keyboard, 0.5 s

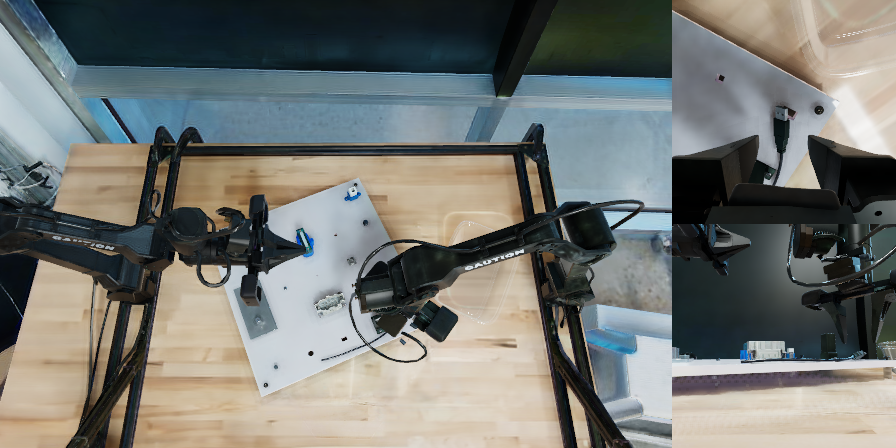R 135 960 248, 1 100 1, 78 -1 -63, 44. Camera 1029, -1 91 42, 100 1 0

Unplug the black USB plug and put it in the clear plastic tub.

> d1 f23
